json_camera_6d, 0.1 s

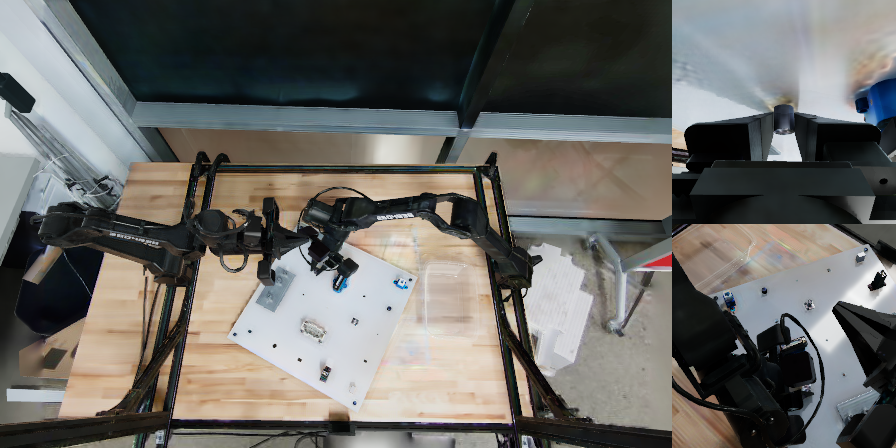R -55 129 1036, -44 77 46, 75 60 -29, 16. Camera 1037, 0 -42 -91
{"arm": {"position": [-0.055, 0.129, 1.036], "rotation": [0.498, -0.221, 0.838, 0.748, 0.599, -0.286], "gripper": 0.016}}

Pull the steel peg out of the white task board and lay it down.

{"arm": {"position": [-0.055, 0.128, 1.034], "rotation": [0.500, -0.221, 0.837, 0.748, 0.598, -0.288], "gripper": 0.000}}
